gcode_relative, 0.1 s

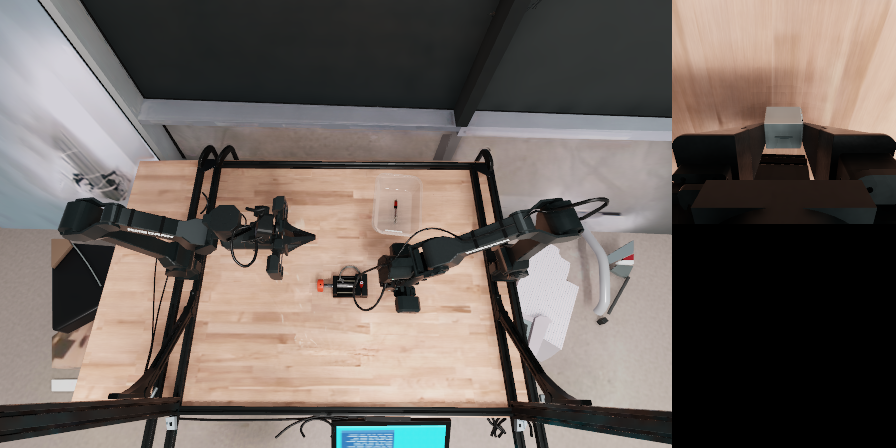R 318 49 42, 26 1 -97, -5 100 0, 29. Camera 485 321 1042, 0 -42 -91, -100 -1 1

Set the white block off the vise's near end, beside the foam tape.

G91 G1 X0.4 Y-0.6 Z-3.7 A-0.1 B0.0 C-0.2 S0.0
